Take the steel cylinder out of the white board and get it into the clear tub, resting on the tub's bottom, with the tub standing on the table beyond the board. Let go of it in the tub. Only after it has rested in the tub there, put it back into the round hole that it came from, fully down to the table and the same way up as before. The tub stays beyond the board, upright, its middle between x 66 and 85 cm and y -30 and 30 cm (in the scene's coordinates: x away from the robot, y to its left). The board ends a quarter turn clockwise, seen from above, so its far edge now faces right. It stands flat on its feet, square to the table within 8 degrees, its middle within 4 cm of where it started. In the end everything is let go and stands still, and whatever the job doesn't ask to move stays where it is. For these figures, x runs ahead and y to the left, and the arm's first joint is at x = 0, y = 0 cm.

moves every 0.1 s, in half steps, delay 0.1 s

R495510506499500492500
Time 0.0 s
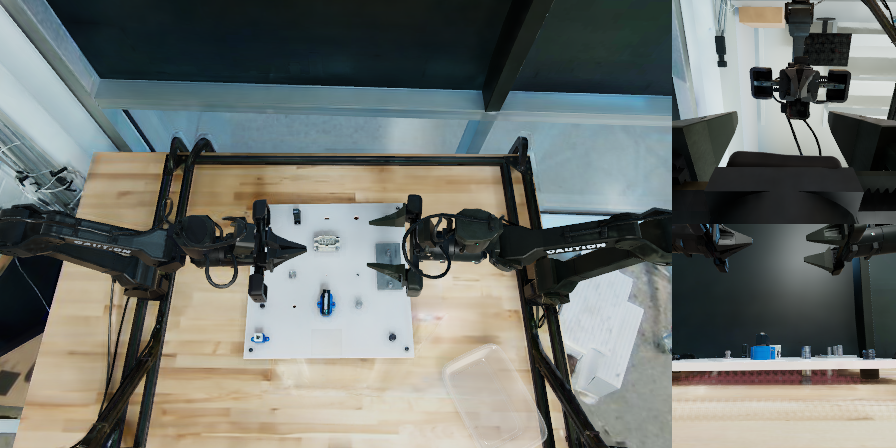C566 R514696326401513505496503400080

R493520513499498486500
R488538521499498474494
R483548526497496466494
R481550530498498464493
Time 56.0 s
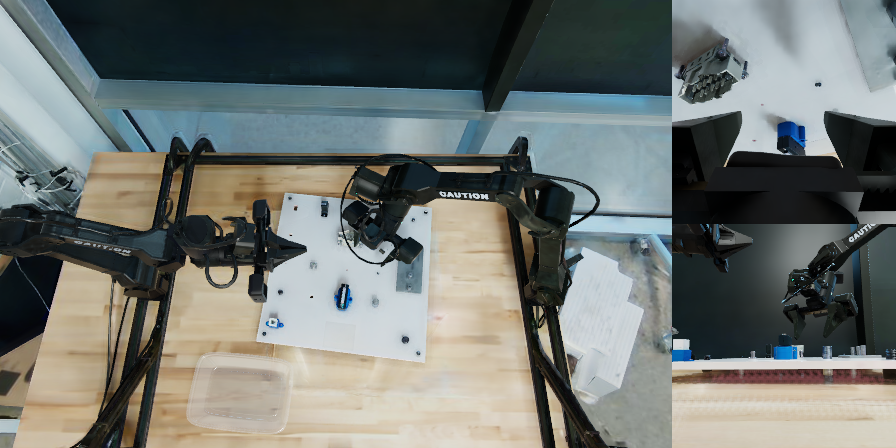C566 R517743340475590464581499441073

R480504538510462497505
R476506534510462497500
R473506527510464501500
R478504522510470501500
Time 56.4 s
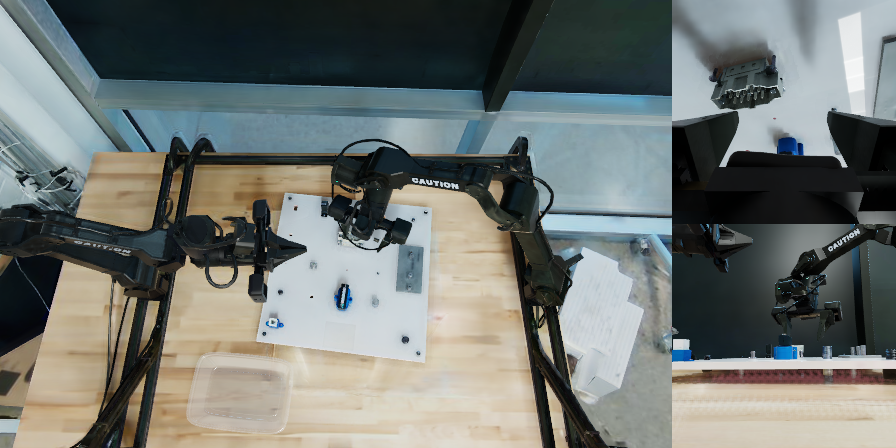C566 R513744348487593465593499464079

R480504516508476503500
R489502507504486502500
R489502507504488502500
R489500509504488500500
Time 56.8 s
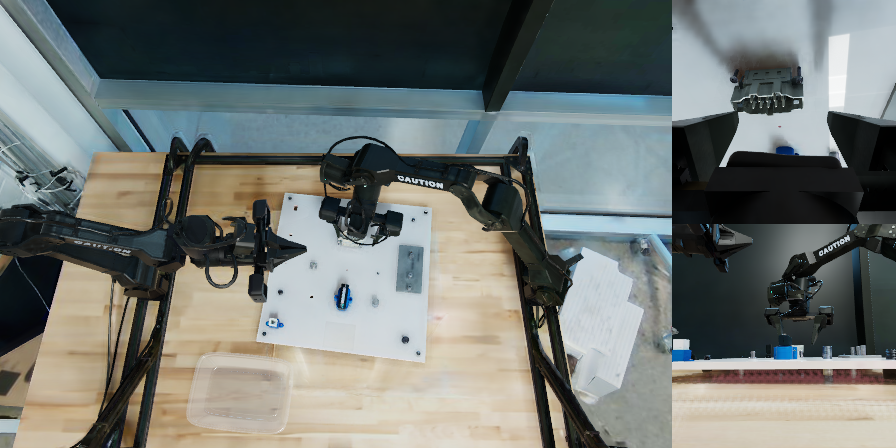C566 R510745350491594467598502478079

R489500509504488500500
R491502509504488500500
R489502507504488502500
R489500509504488502500
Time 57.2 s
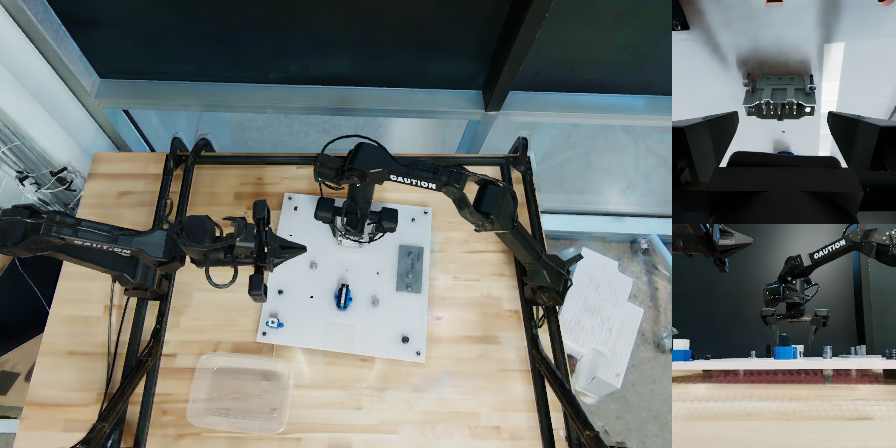C566 R507746352493595468599503486079

R493500507502492502500
R496498504
hold
hold
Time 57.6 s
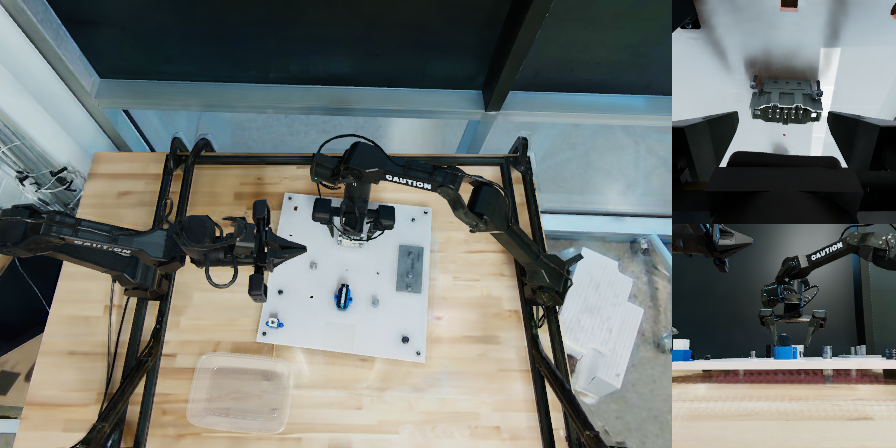C566 R506747353494595469600503491079

hold
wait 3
R500514498500500496500
R502530496499500492500
R502538498499500490500
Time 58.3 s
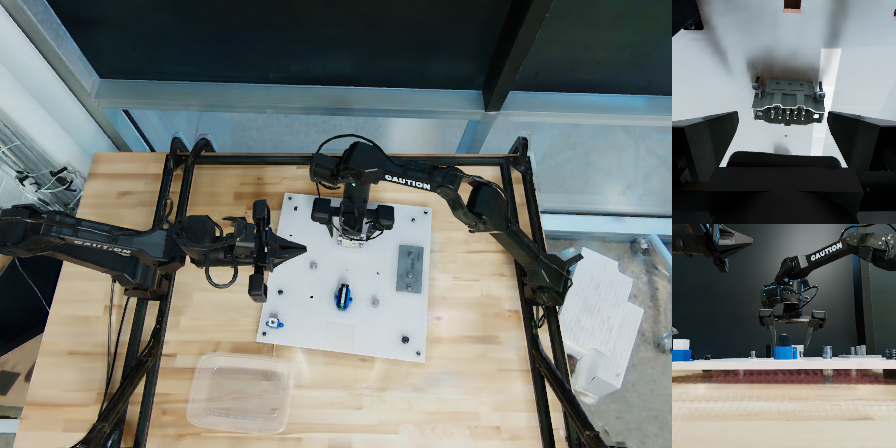C566 R506748353495595469600502491079

R502534498499500492500
R500526498501500494500
R500518498
R500514500
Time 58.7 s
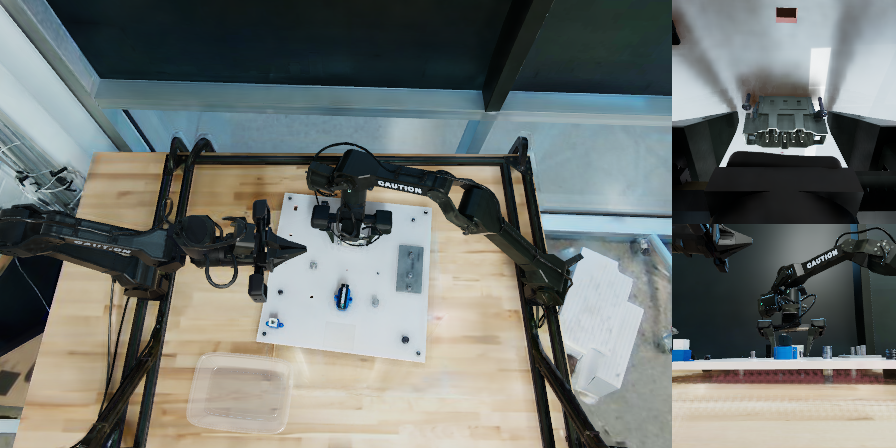C566 R507754352500595468600497491079

R502508500
R502504500
R502506500500500498460
R502506500500500498460
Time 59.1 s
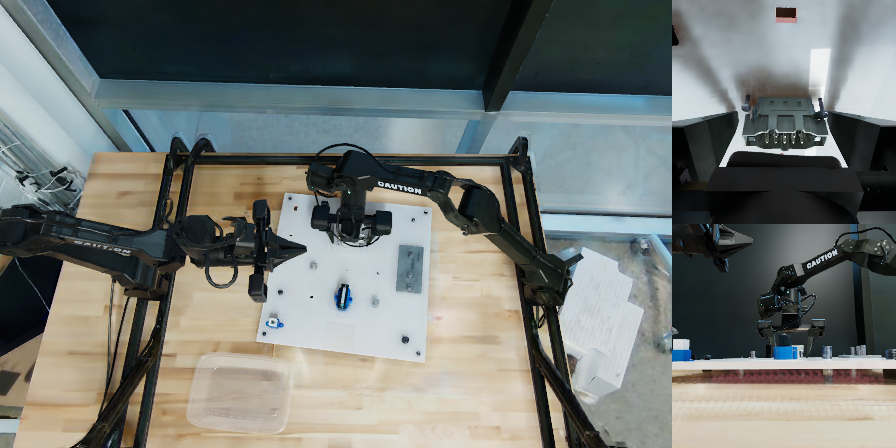C566 R507754352500595469600497491074

R500506500500500500460
R502506500500500498460
R502506500500500498460
R500506500500500500460
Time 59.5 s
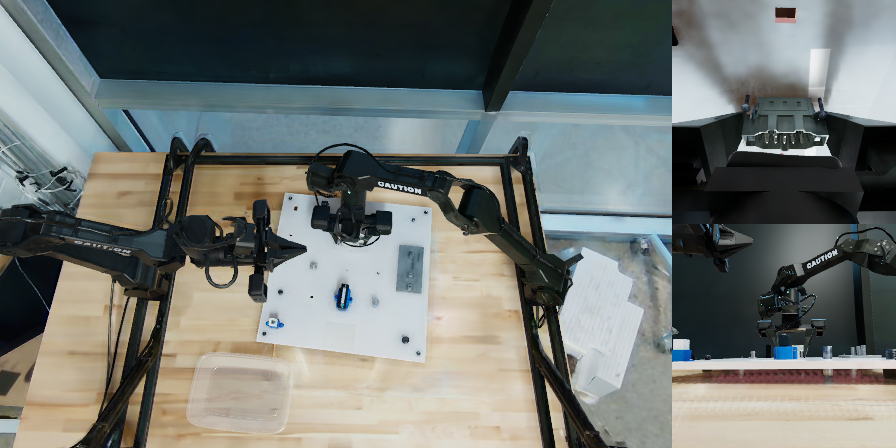C566 R507754352500595469600497491064

R500500500
R500492500
R500488500
R500484500
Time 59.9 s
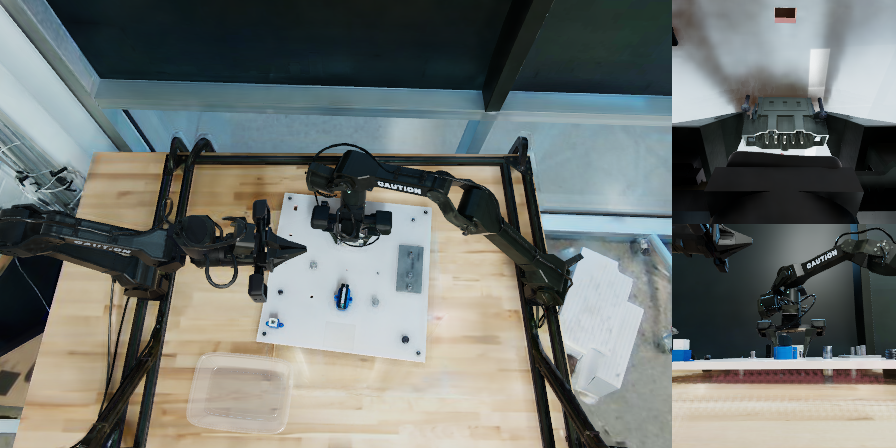C566 R507754352500595469600497491064

R498488500
R498492500
R500492502
R500492502
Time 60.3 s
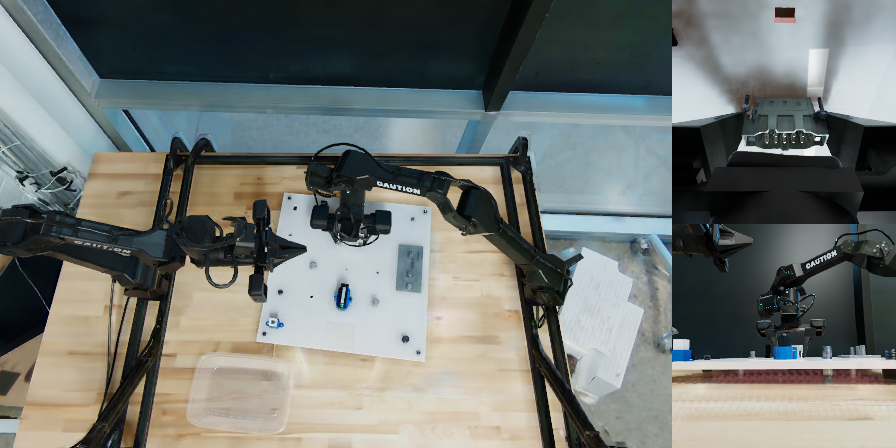C566 R507754352501595469600496491064

R500492500
R498492500
R498492500
R498492500
R500492502500508502490
R502492502500514502490
R508492501500526500490
R514490503500534502490
R516490500500538502490
